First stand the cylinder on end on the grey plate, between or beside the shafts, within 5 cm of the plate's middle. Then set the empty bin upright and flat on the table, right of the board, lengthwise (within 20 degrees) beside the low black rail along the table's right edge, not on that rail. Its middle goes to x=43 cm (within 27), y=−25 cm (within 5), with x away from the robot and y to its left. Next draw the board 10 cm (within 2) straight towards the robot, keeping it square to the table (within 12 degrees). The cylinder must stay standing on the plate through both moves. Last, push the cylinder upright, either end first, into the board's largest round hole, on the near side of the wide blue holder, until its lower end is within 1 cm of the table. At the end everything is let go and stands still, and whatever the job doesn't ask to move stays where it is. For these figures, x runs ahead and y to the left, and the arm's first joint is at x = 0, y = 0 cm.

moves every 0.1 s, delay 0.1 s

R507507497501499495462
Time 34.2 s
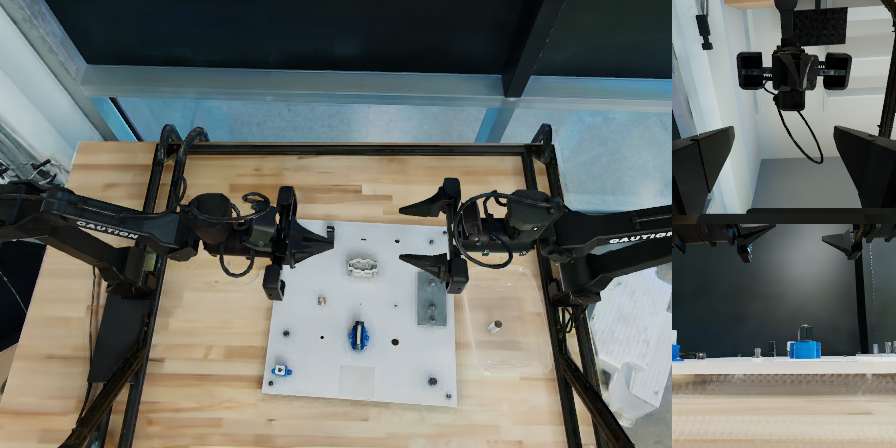C565 R524680330400500505495494400080

R515514495502498491462
R526526489503495484474
R534534486504493479493
R539539485504492476500
R540538484504492475500
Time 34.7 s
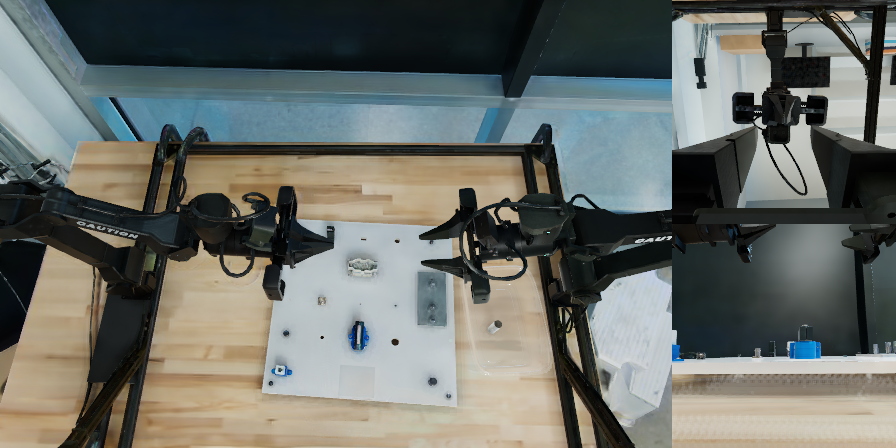C565 R537693325404528497503499400042

R540539484505493475500
R541540484505493475500
R541539485505493476500
R541538485505492475500
R541538484504492475500
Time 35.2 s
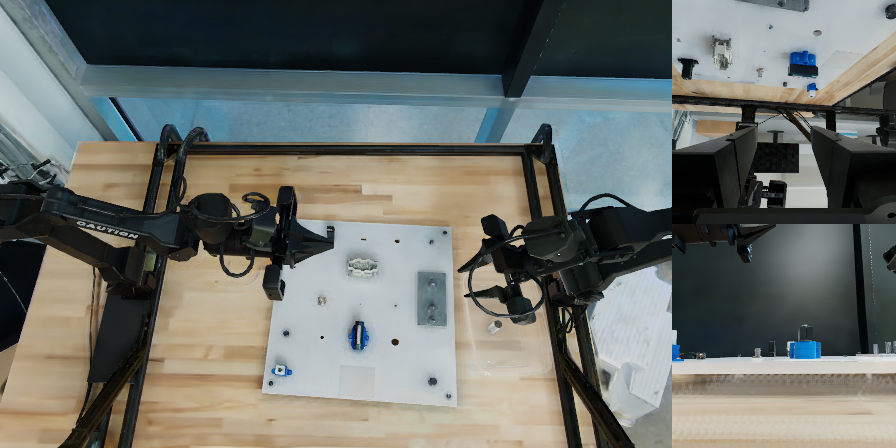C565 R558712315426566488517501401042

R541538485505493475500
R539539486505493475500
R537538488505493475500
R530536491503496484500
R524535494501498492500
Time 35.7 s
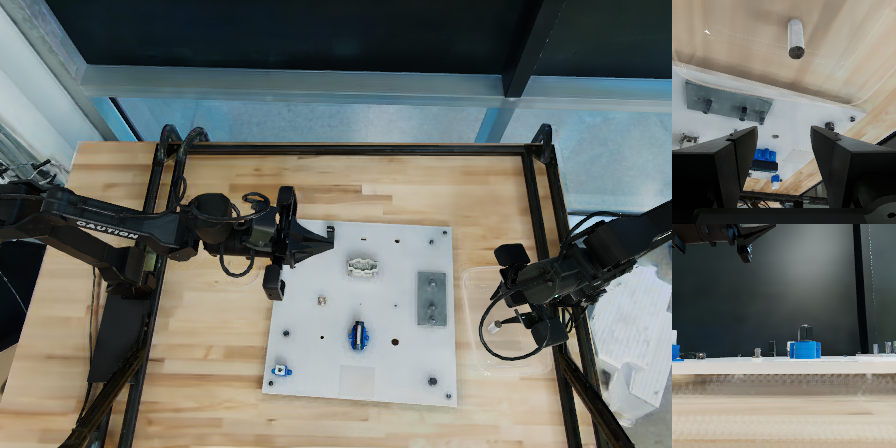C565 R576731308459590486529498404042

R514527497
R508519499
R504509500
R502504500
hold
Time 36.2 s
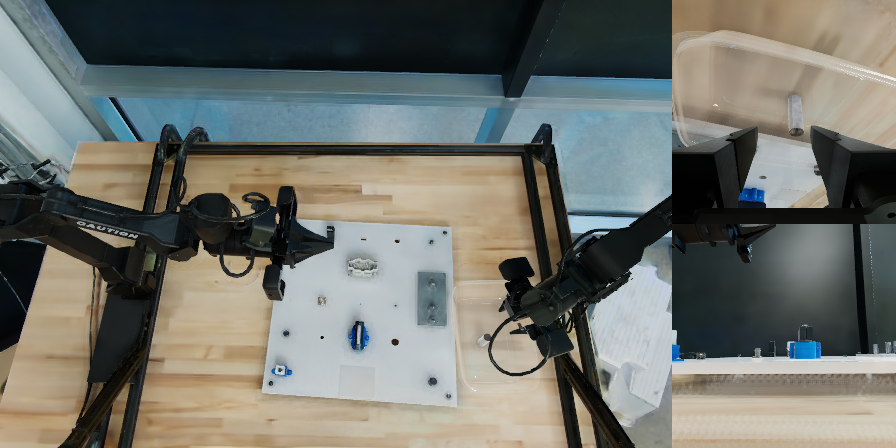C565 R581739307461591486529498404042

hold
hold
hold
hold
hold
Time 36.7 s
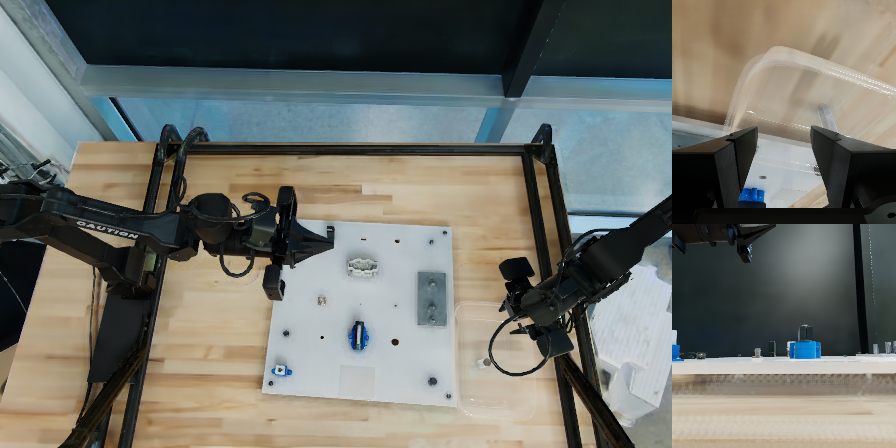C565 R581739307461591486529498404042

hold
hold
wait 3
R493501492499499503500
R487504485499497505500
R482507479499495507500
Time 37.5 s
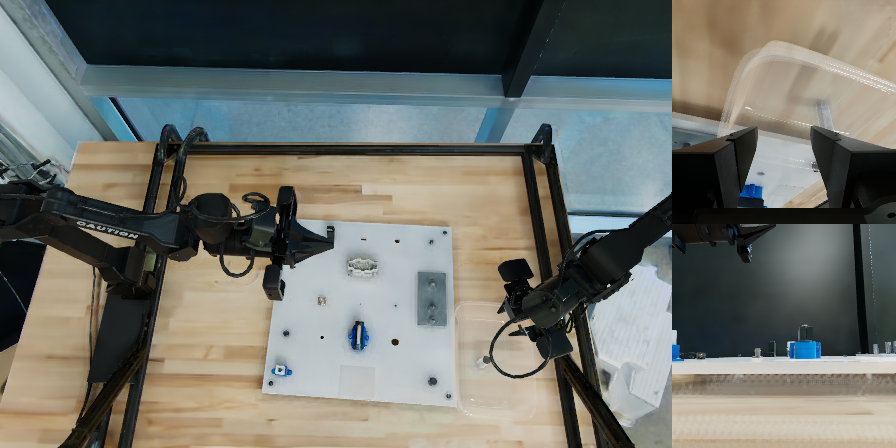C565 R578739304457589484530498405042

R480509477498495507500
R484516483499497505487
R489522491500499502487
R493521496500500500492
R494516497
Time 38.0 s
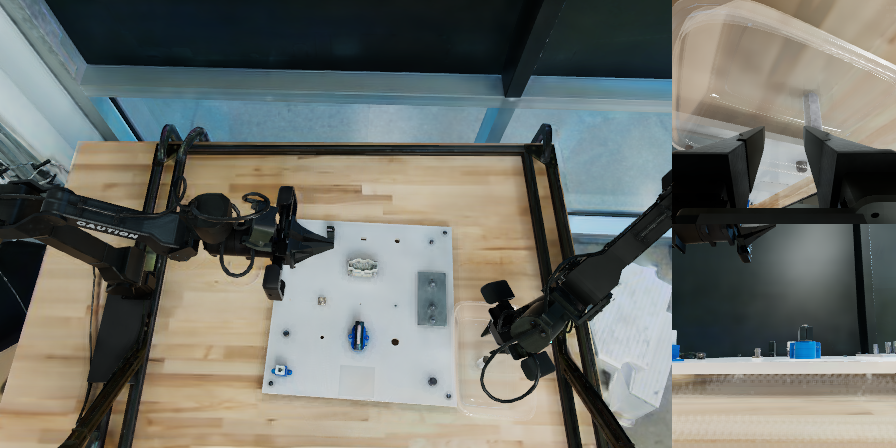C565 R571748298452586482534500406030

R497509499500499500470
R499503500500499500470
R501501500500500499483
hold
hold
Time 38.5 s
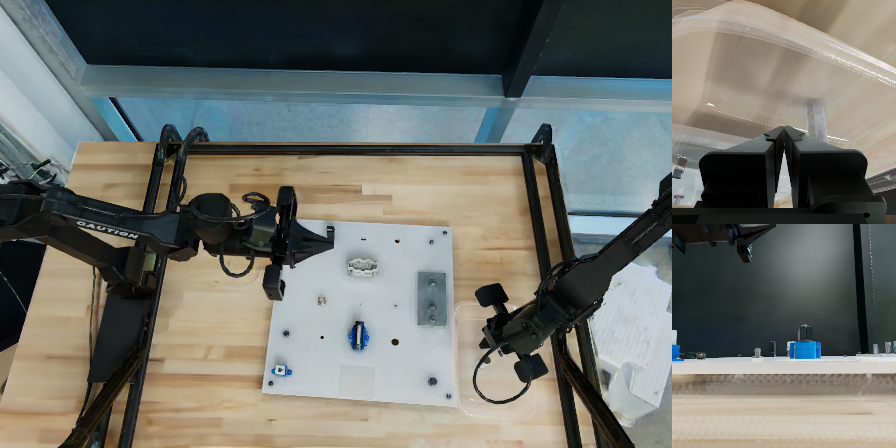C565 R570750298453586482534499406000

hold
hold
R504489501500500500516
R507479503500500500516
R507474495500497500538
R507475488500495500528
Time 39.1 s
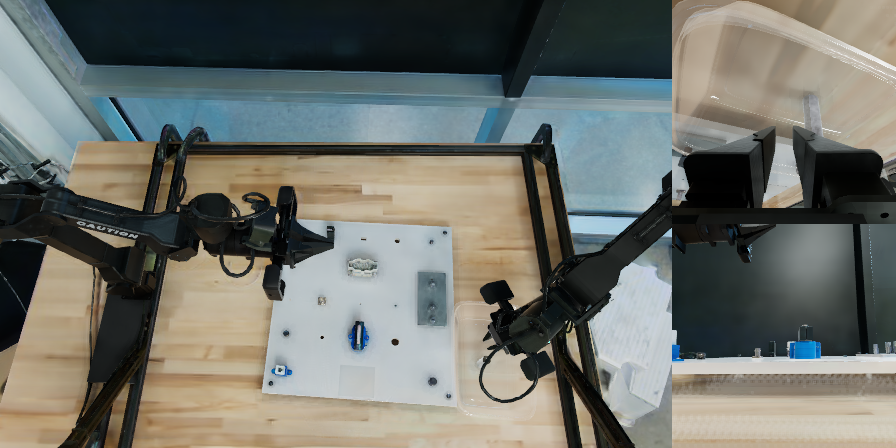C565 R572744297454587482536499407024

R505481484500495500516
R502489484500495500500
R501496490
R500499497
hold
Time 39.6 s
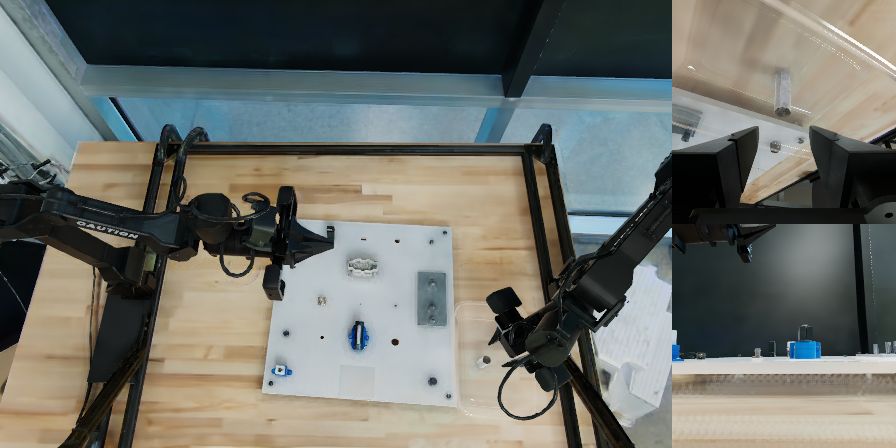C565 R573739291455587478542499409040

hold
hold
hold
R498508499500500500489
R495516498500500500489
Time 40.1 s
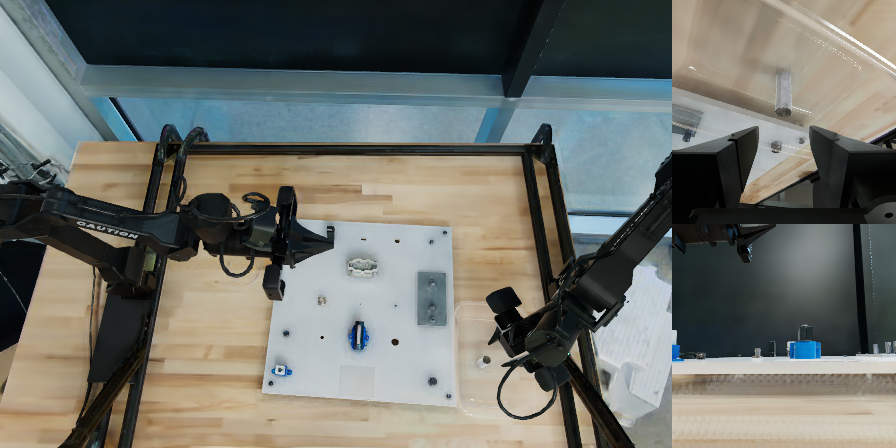C565 R573740291455587479542499409037

R493522497500500500493
R493523496
R494519497
R495515498
R497507499500500501469
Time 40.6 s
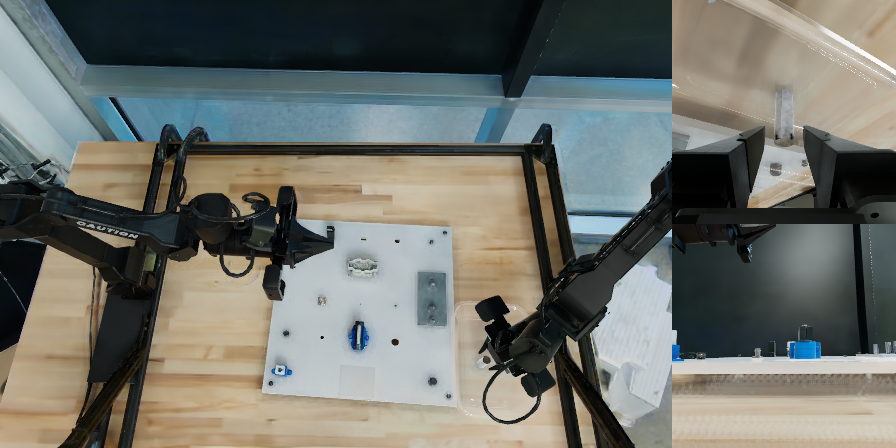C565 R570750290455587479542499409030

R499502499500500501469
R500500500500500500482
R500499499500500500485
R500500499500500500485
R499499499500500500485
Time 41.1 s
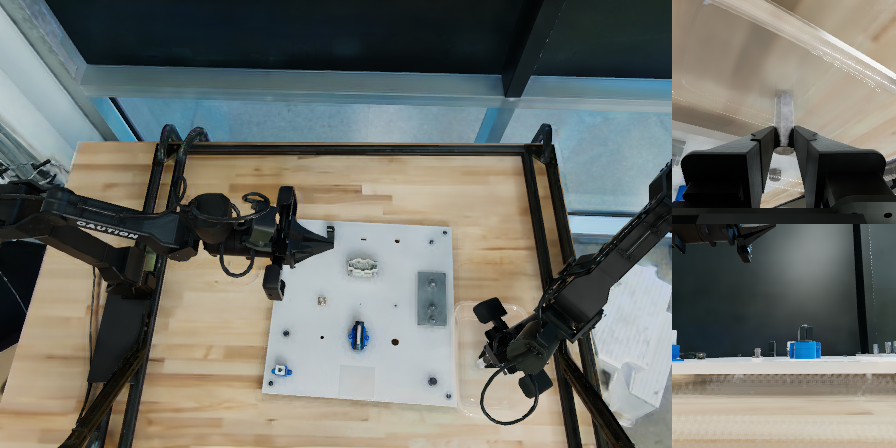C565 R570751290455587479542500409015

hold
hold
hold
hold
R500489500
R499478500
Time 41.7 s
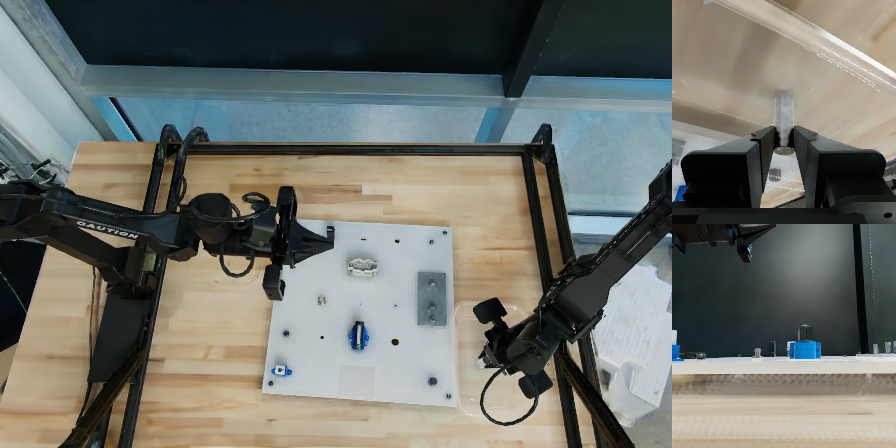C565 R570749290455587479542500409015

R496461501
R495450502
R484458520500503500490
R473473538500507500490
R466489549500509500490
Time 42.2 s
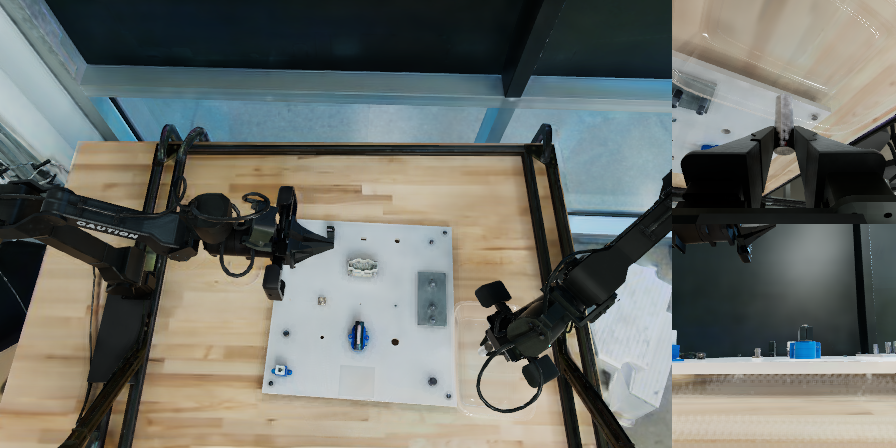C565 R563731298454587481537500407015

R464498550500509501490
R466502548499509500490
R468501545500508500490
R477510532499505500490
R485519522500503501490
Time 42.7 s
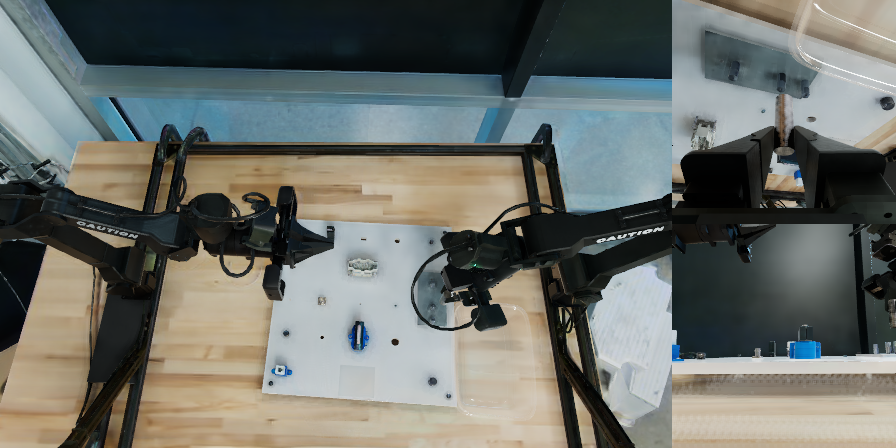C565 R548732321452587488523499403016

R494525509
R498523503
R500517500
R501513500
R501507500
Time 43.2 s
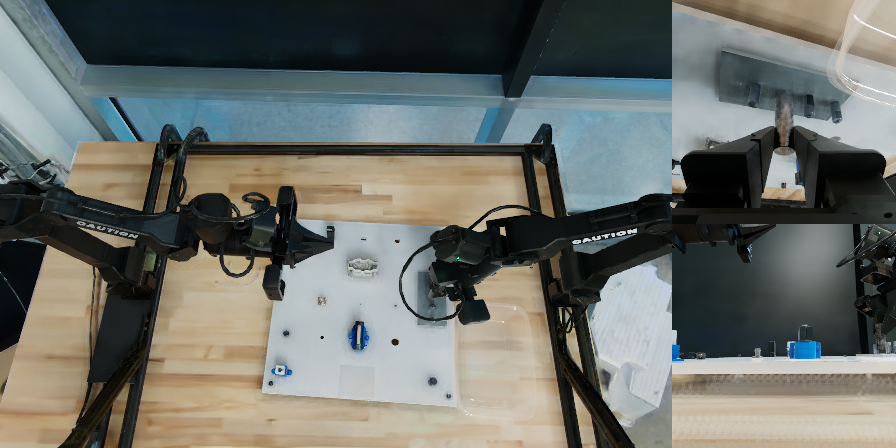C565 R547742324451587488522499403016

R500502500
hold
hold
R500501500500500499514
R500500500500500500509
R500500500500500500508
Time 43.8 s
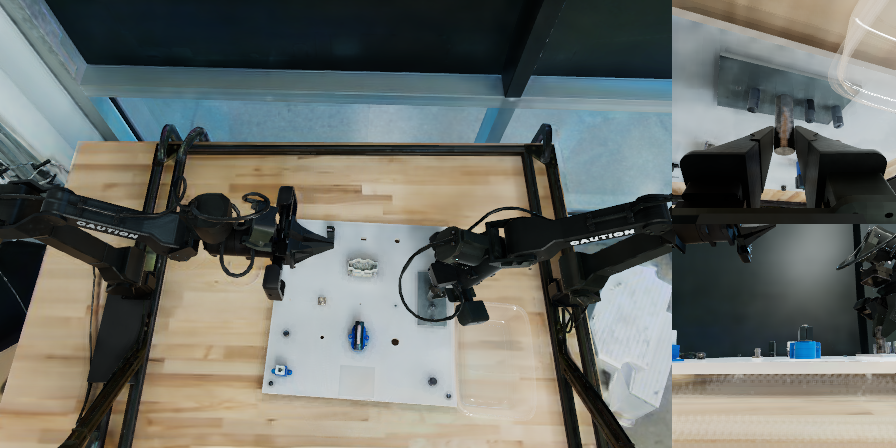C565 R547743324452587488522499403025

hold
R504489501500500500509
R507479502500500500509
R515474501497502498505
R523476500494504495500
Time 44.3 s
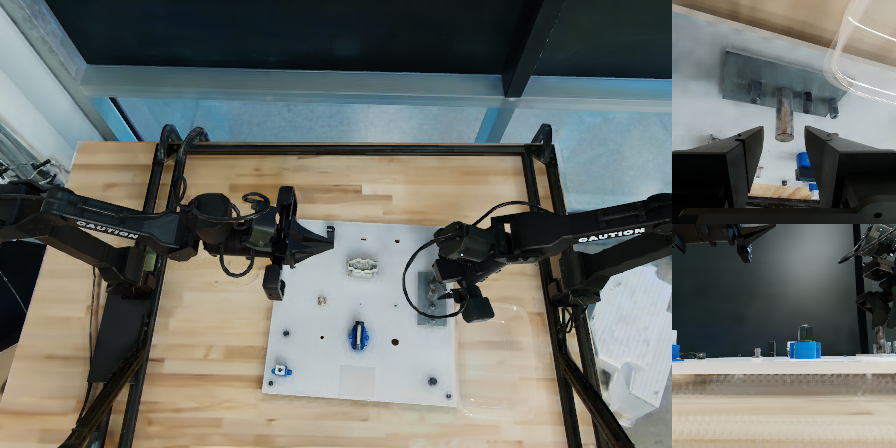C565 R550736324452587487522498402033

R533487496490508489506
R538498494487511484506
R540504493485513483500
R540504493484513483500
R536510494488510487500
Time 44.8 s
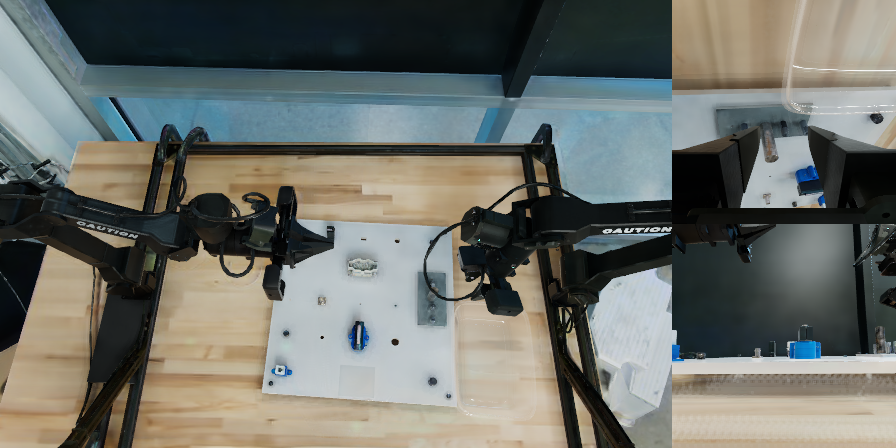C565 R568734321470592474500473404038

R531515495491508490500
R521517497496504495500
R514514499
R506507500
R502503501
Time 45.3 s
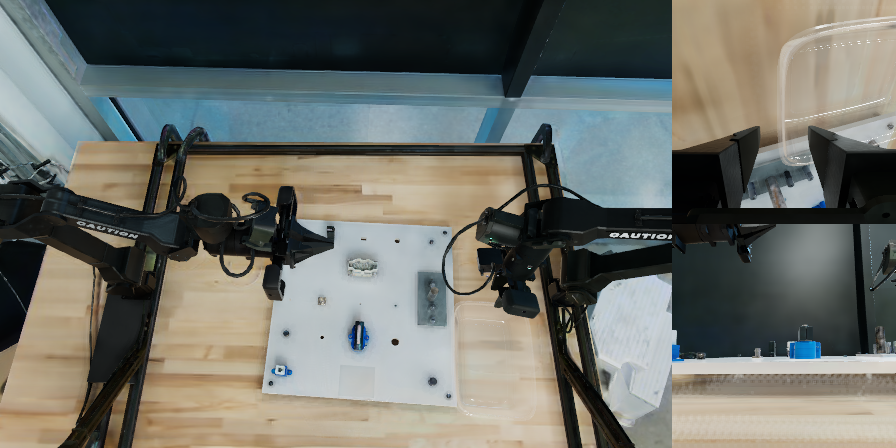C565 R578740319476592469490465407038

hold
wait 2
R498507497500500500491
R496515495500500500491
R495520493500500500494
R495522493
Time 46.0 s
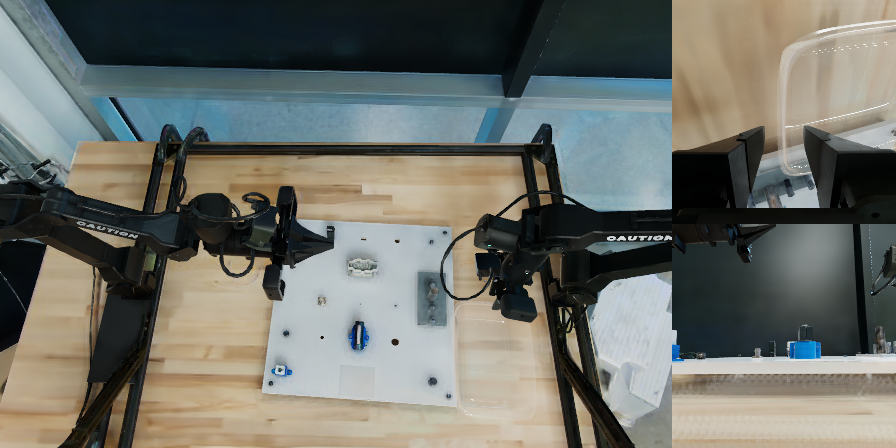C565 R576745318476592468491465407030

R496519494
R497514496
R499507498500500500469
R500502499500500500469
R500500500500500500482
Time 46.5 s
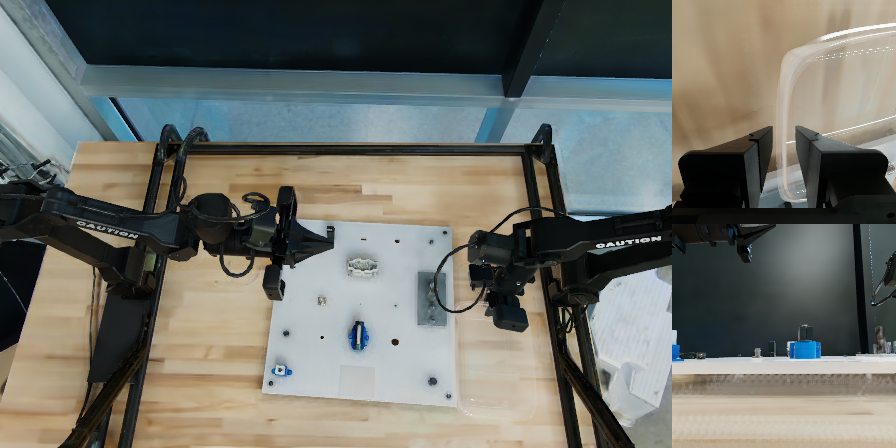C565 R575751316476592468491465407005

R500500500500500500495
R500500500500500500495
R500500500500500500495
hold
R499488501
R499478501
R499461511499501500495
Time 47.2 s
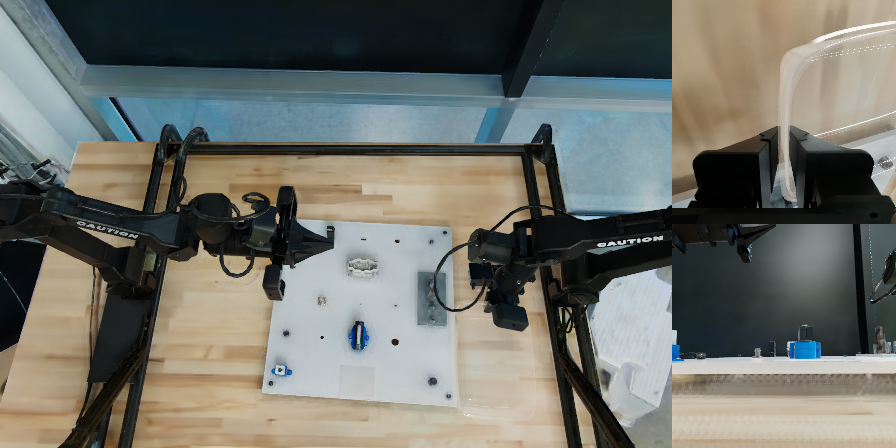C565 R575746316476592469490465407005

R500452520497502500495
R499448530496502501495
R500451536495502501496
R499463540497509501496
R498474541498515501496
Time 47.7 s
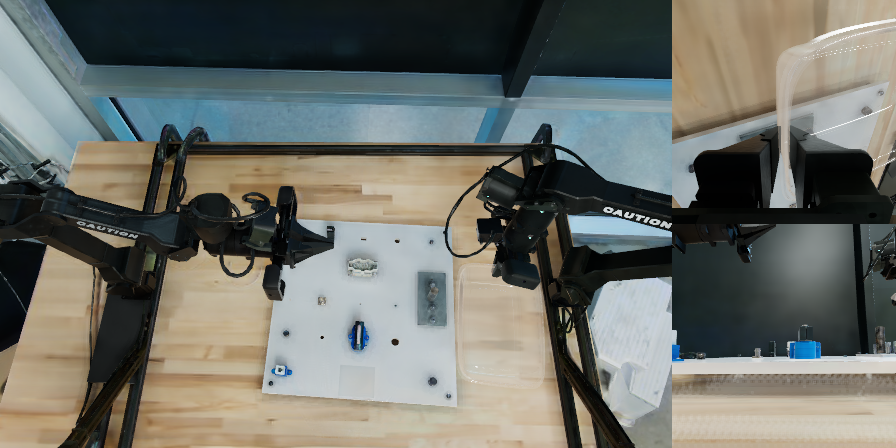C565 R575724332472589465486460410004

R497486545499522500496
R497492548500525500496
R496495550500526500496
R496495551500526500496
R496498549500525501496
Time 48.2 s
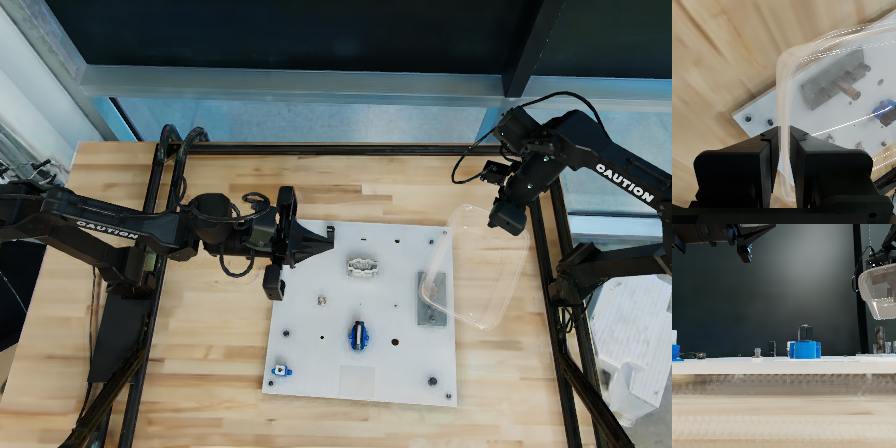C565 R574719356460589479449459424004

R496500547500526501496
R496503541500526500496
R496505536500525500496
R496509533500525501496
R496510532500526501496
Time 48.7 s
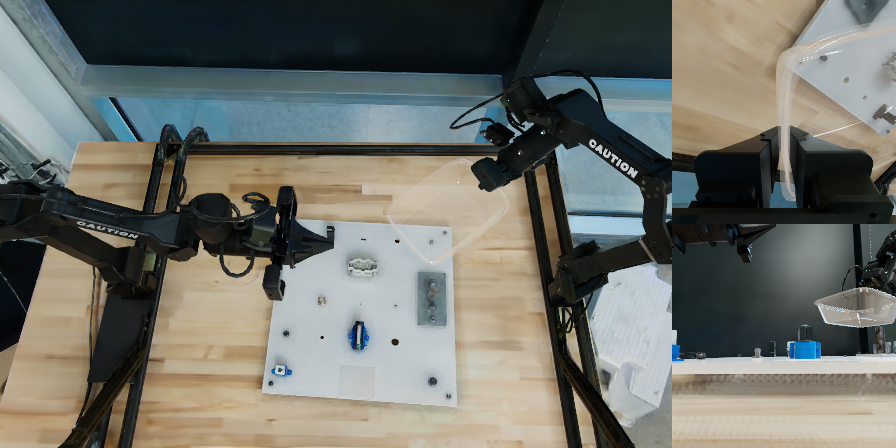C565 R573721376454589499422459453004

R496513530500526500496
R496513530500527500496
R497515528500526500496
R497516526500526500496
R498524521501520499496
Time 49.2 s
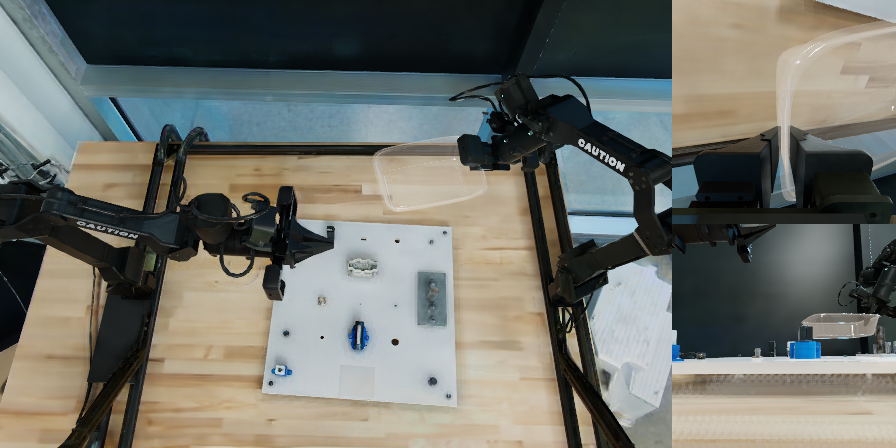C565 R572729391459589519409459493004

R498529517501513497496
R499535510500505496496
R500537504500501496496
R500530500500500497496
R500521500
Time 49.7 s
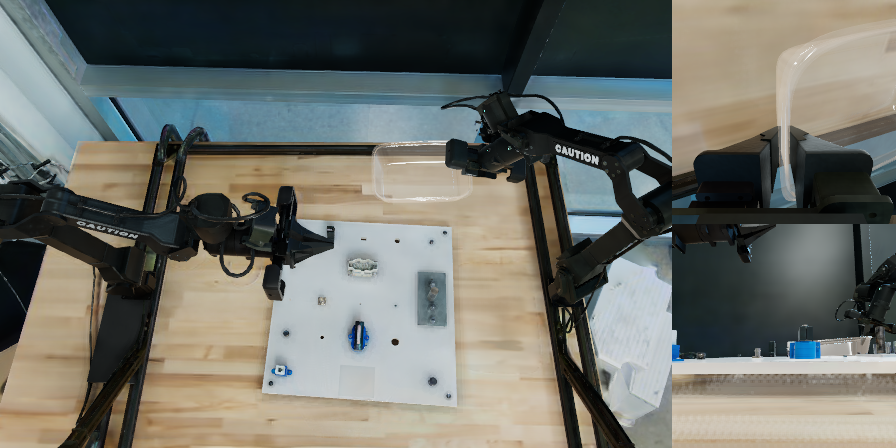C565 R572745395466591524407464504004

R500514501
R500514500
R500509500
R501505499
R501502500
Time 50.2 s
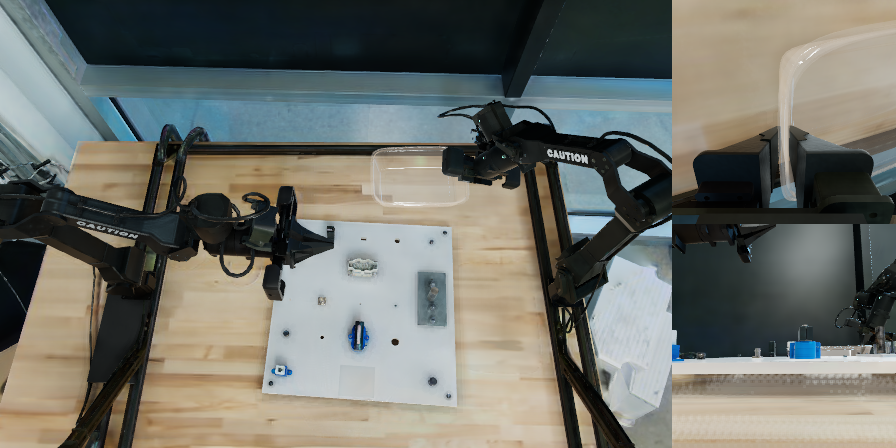C565 R572750395466591524407464504005

hold
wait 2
R500501499500500499517
R500501499500500499517
R501500500500500499514
hold
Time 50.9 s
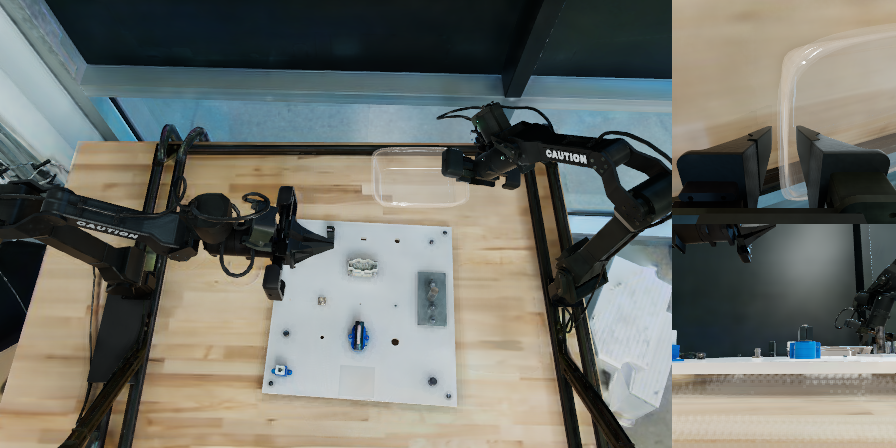C565 R572750395468591524406466504020

R502488499500500501513
R504478497500500501512
R505468491501498501507
R506464486502496500500
R499472472505486499486
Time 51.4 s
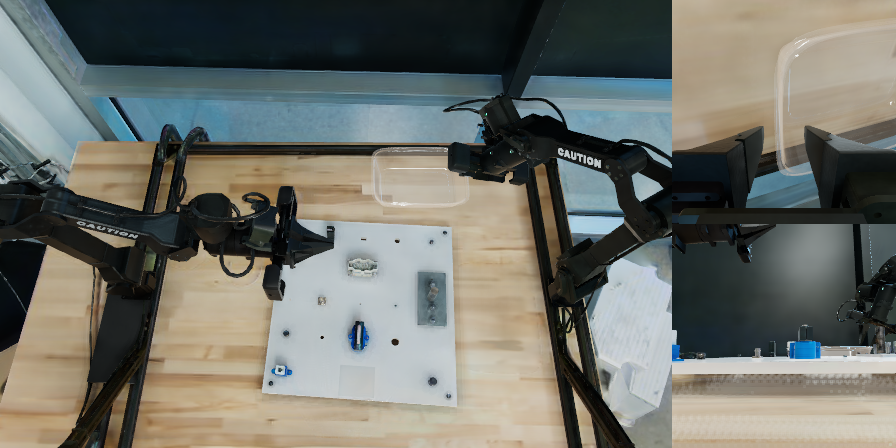C565 R574739392466591524406465501032

R493483462507479499486
R489490455508475499491
R488489455509476499500
R488490454509476498500
R488490455509476498500
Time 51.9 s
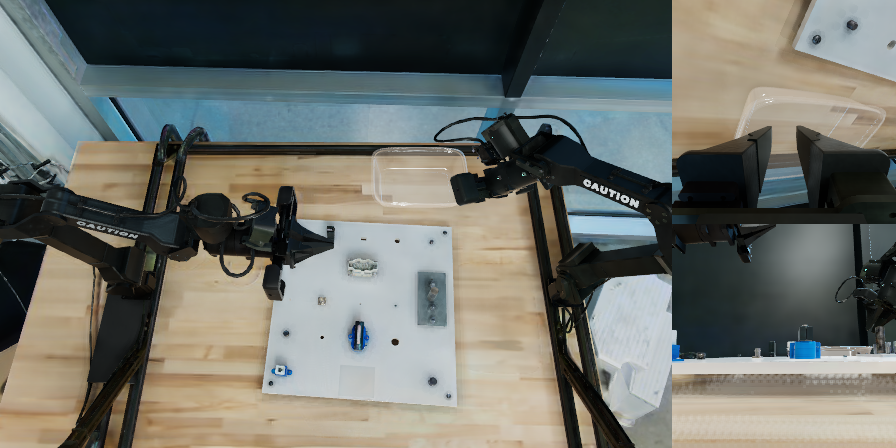C565 R567731369458588521416470456019

R489490455508476498500
R489490455508476499500
R489492456509476499500
R489493457509476499500
R490496457508477498500
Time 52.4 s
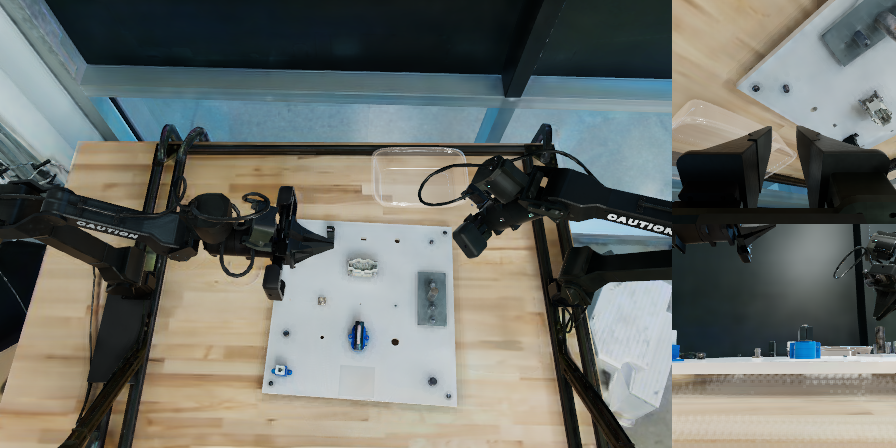C565 R561727348453587515439480424019

R490498456508478499500
R488500450509477499500
R487504445509477499500
R487508444508476499500
R487510447508476500500
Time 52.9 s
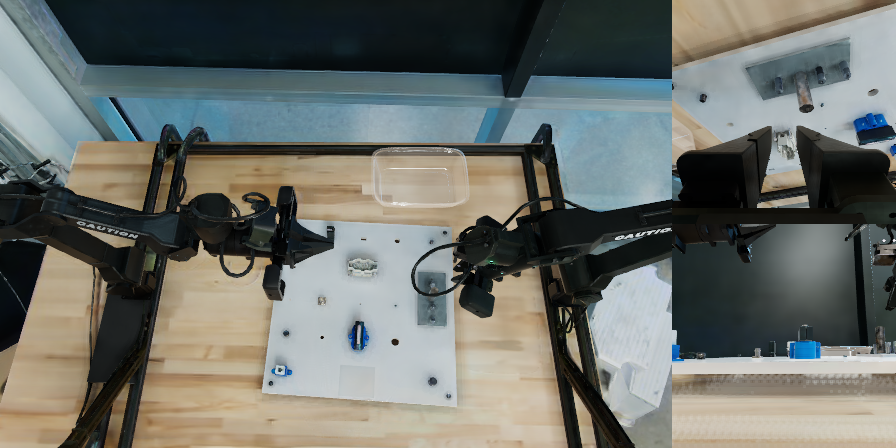C565 R554728323451587507474493404019

R488518461506483500500
R489526475504490500500
R493525489502497499500
R495519495
R498509499
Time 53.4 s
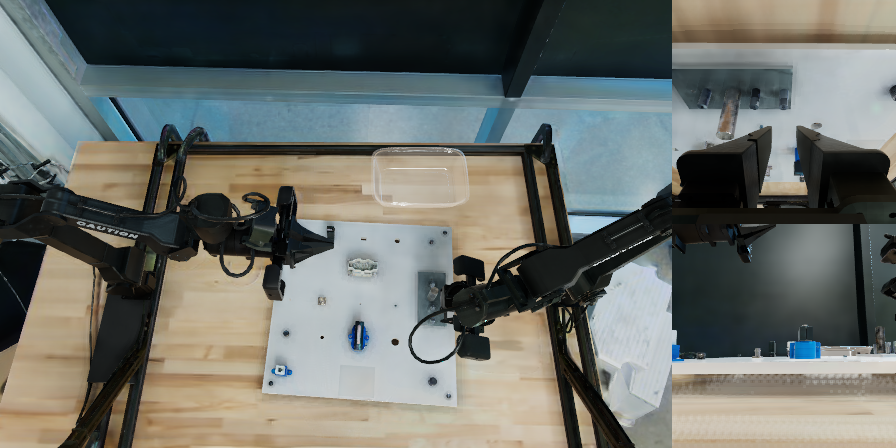C565 R549739311451587504492500400019

R500503500
hold
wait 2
R497505500
R496513501
R495518501
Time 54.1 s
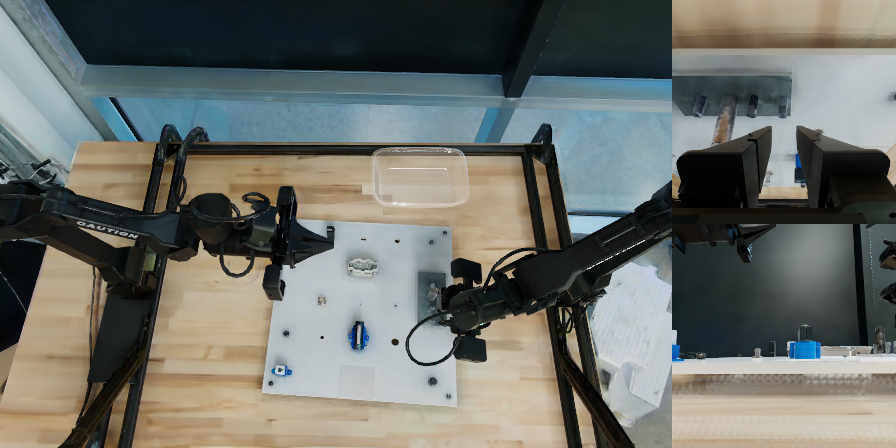C565 R548742311450587504491500400019

R494520501
R495516500
R496512500
R499507500500499500480
R500502500500499500480
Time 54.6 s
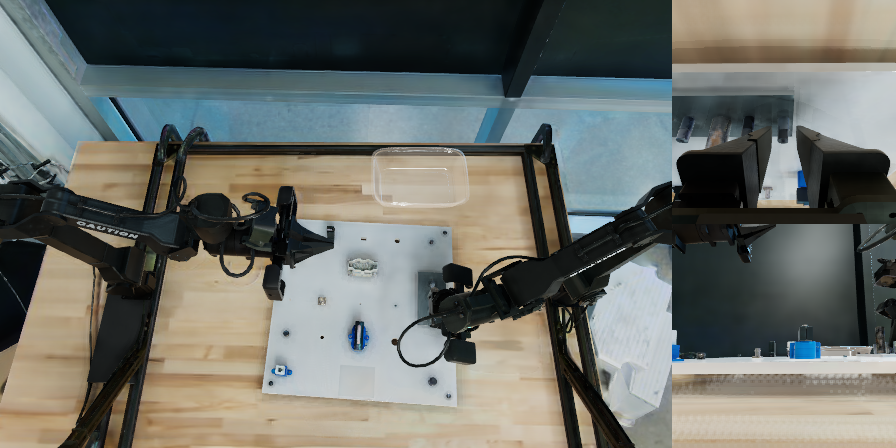C565 R546748311450587504491500400009

R500500500500500500491
R500500500500500500491
R501501500500500500491
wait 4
R505501500
R508501500
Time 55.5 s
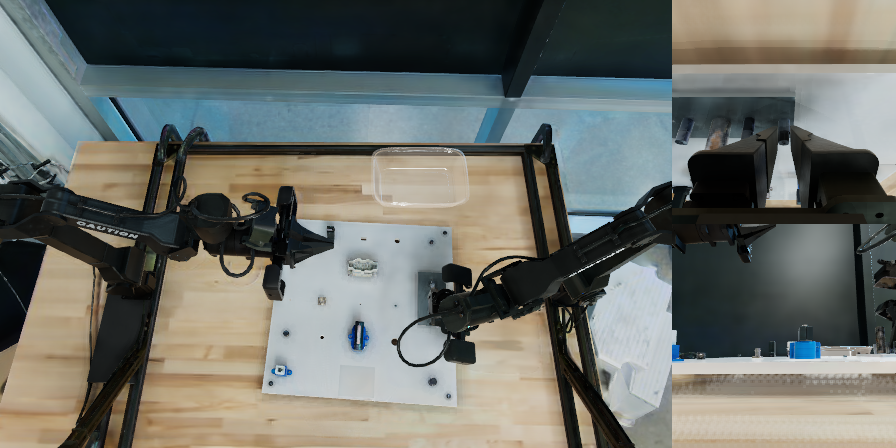C565 R546748311450586504491500400009

R515500501
R519500501
R523500501
R524500501
R524499501
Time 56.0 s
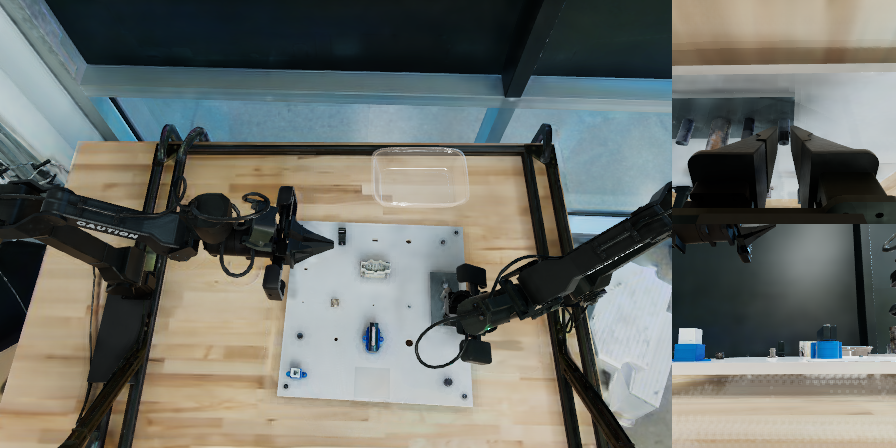C565 R555748311450586504492499400009

R524500501
R523500502
R523500502
R520500502
R517499500
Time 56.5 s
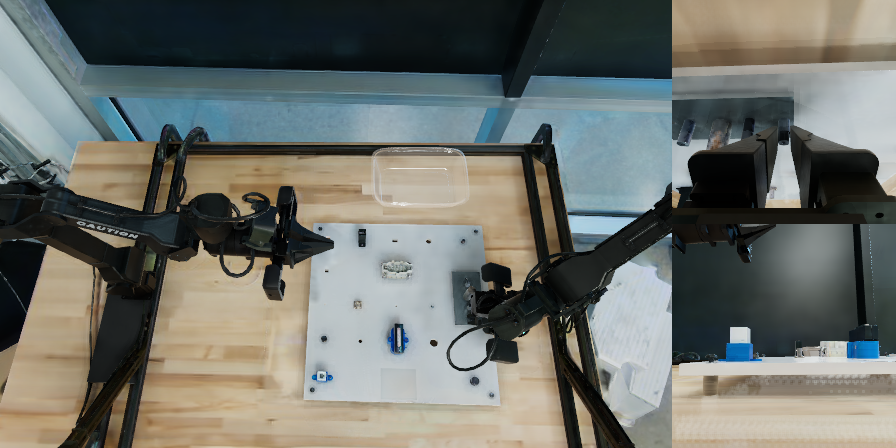C565 R567748311450586504492500400009

R513500501
R510500501
R505500501
hold
hold
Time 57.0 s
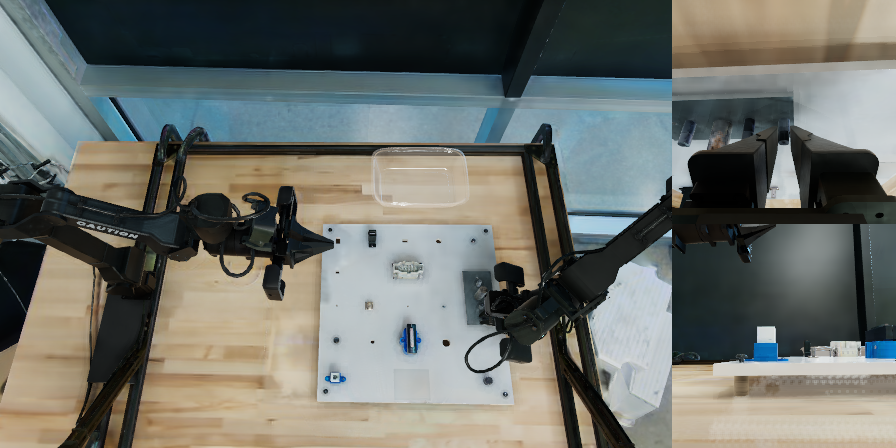C565 R571748311450586504492500400009

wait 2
R500499499500500500514
R499499500500500500511
R499499500500500500508
hold
R504489499
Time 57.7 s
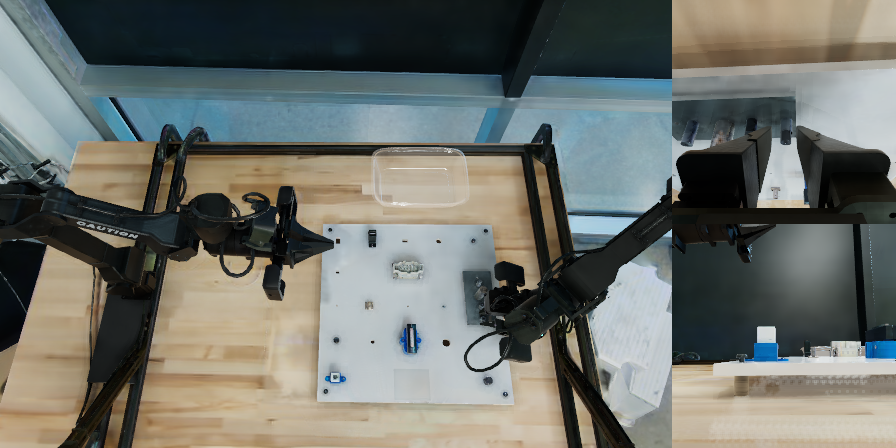C565 R571748311450587504491500400019

R507478499
R510467505500499500500
R511462510
R505472522500491497516
R499485531500483495516
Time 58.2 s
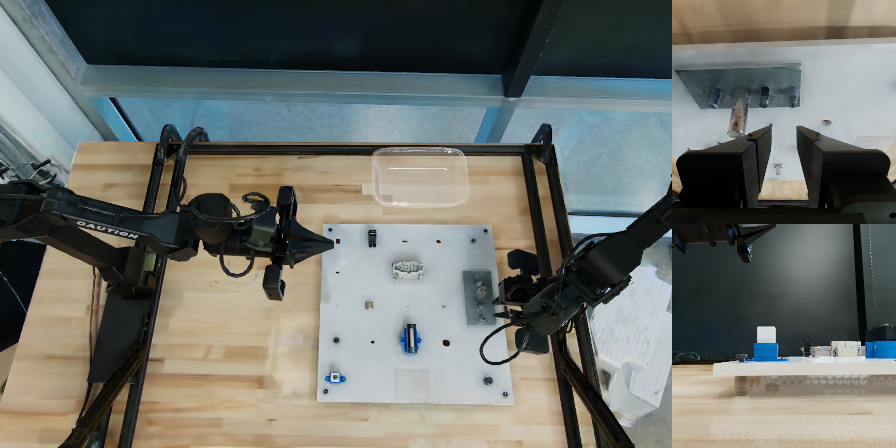C565 R575734316451587503492500400025

R497495527500483496510
R497497519500489498500
R498499509500496499500
R499500503
hold
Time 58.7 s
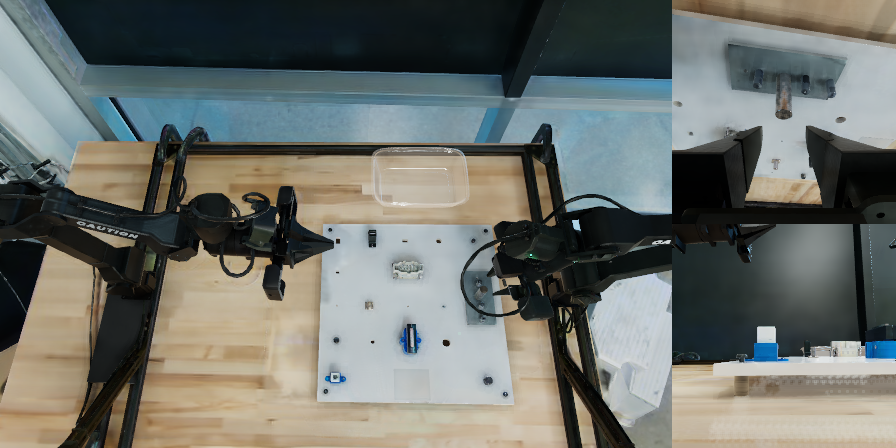C565 R574732324454588494513500401034

hold
hold
hold
R499507500500500499495
R496513500500500500495
R494518500
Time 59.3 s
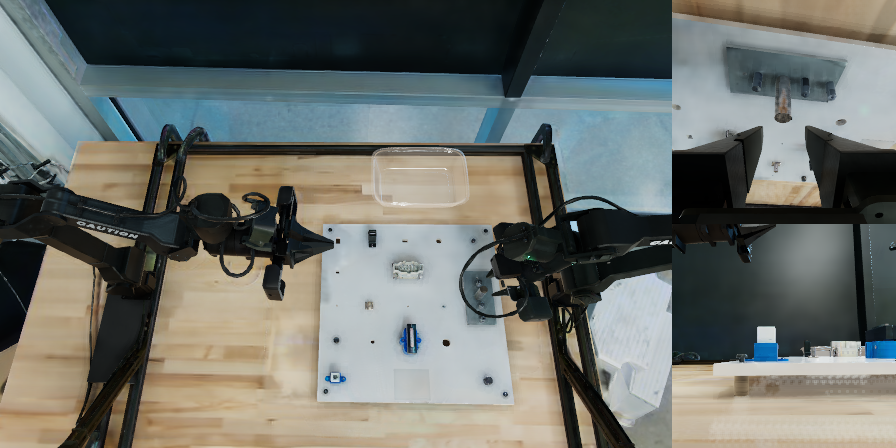C565 R573735324454589494512499401031

R494520499
R495516499
R496512500
R498507500500500500469
R499502500500500500469
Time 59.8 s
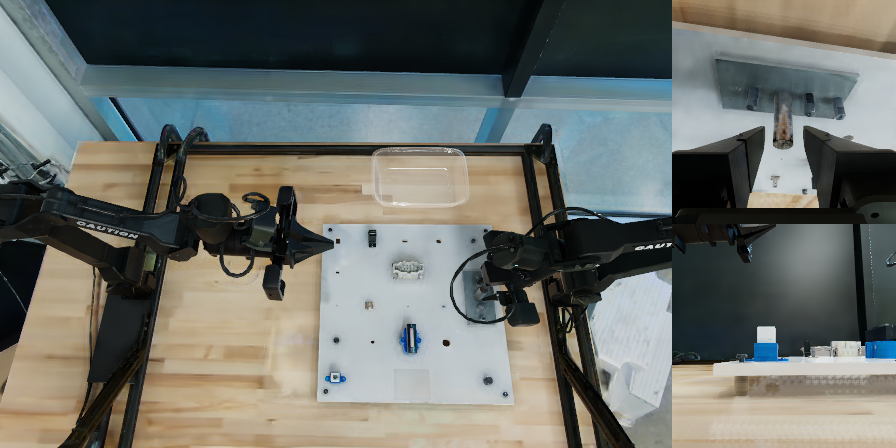C565 R571742323455589494513499401018

R500500500500500500482
R500500500500500500485
R501500500500500499485
R501500500500500499485
hold
hold
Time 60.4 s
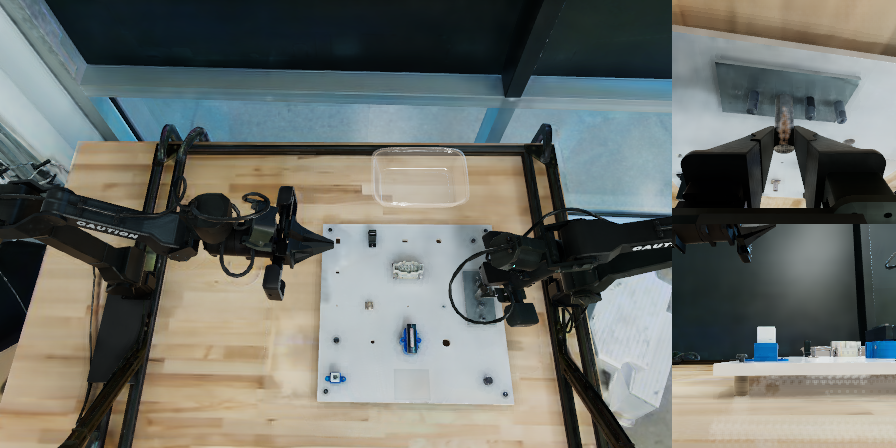C565 R571742324455589494512500401015

hold
R499491500
R498482500
R490477489501500497490
R483477479502500495490
R475488467504501492490
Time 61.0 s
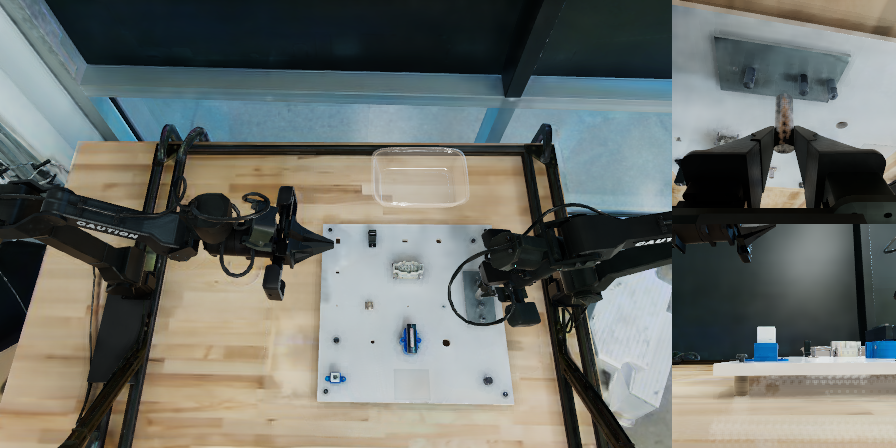C565 R568734320459591495512500401015

R470500460504501490490
R471505460504500490490
R474505466504501492490
R482511476503500494490
R487516484501500496490
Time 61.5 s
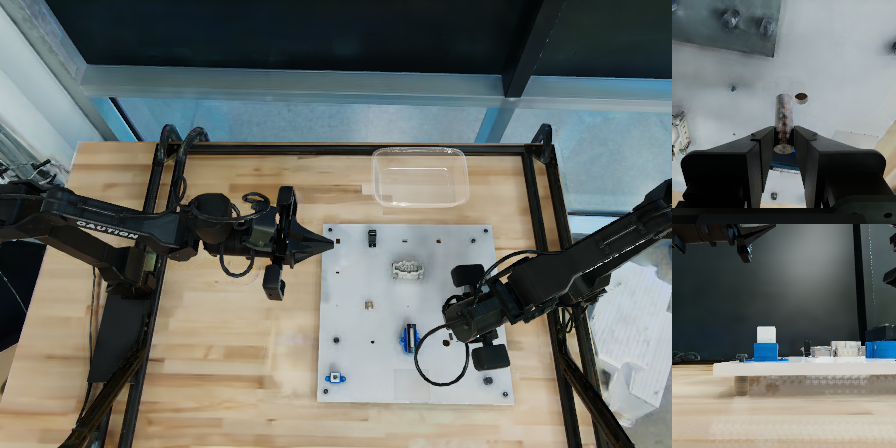C565 R554737303474596501512504401015

R492516492
R495513494
R499508498
R500503499
hold
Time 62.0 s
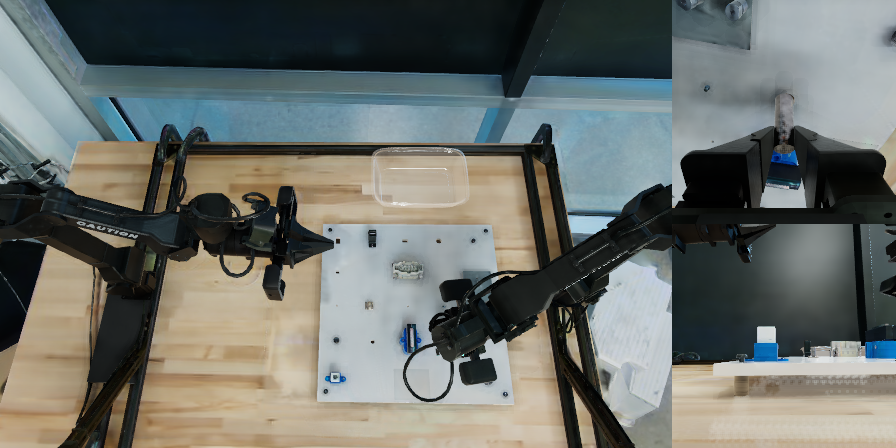C565 R552743300475597501513505401016

hold
R500503500
R500505500
R500506500
R500504500
R499503499
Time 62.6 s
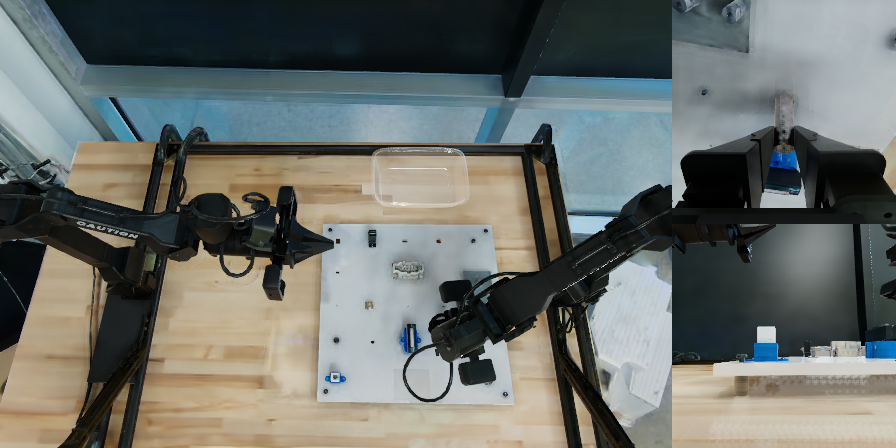C565 R552744300475597501513504401016

R499503499
R498502499
R498503499
R498503499
R498502499
